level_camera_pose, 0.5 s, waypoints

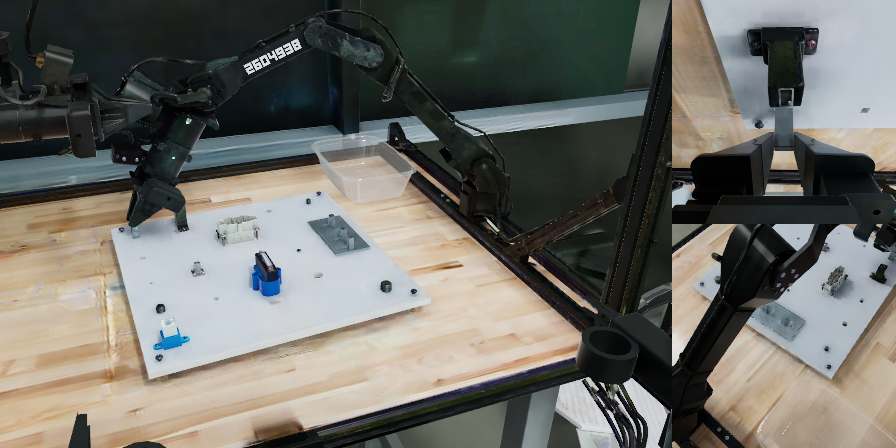R -322 459 890, -52 82 -24, 41 -1 -91, 16. Camera 522, 0 47 88, 100 0 0
R419615472448582476541499409016

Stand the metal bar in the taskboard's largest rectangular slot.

R419618472448582476541499409000
